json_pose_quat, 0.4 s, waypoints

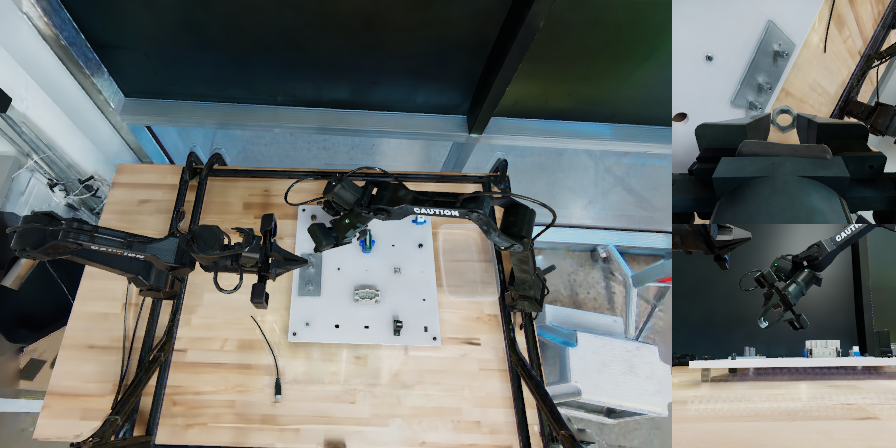R 511 -99 121, 62 29 -73, 59 44 68, 24. Camera 476 244 1018, 0 -42 -91, -100 -2 1
{"arm": {"position": [0.511, -0.099, 0.121], "rotation": [0.221, 0.441, 0.818, 0.296], "gripper": 0.024}}

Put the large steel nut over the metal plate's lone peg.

{"arm": {"position": [0.514, -0.087, 0.127], "rotation": [0.177, 0.564, 0.739, 0.322], "gripper": 0.000}}
